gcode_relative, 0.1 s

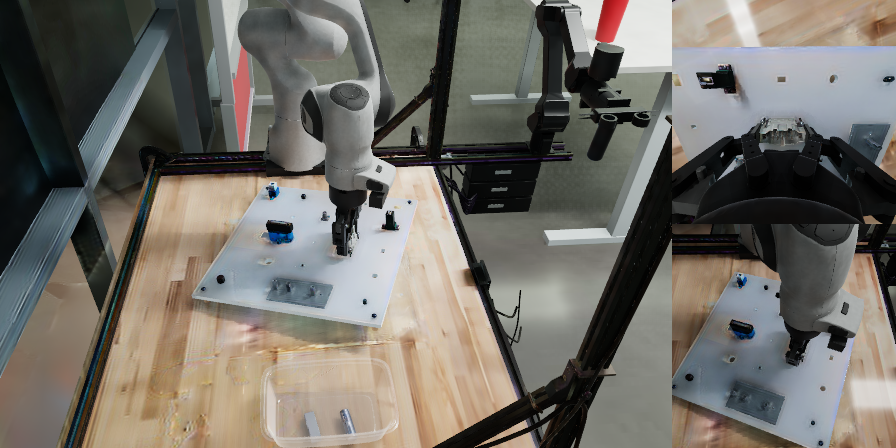R 407 97 76, -2 0 -100, 93 -36 -2, 61. Camera 1304 16 845, -78 5 -63, 7 100 0

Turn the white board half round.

G91 G1 X0.0 Y0.0 Z0.0 A0.0 B0.0 C0.0 S21.0
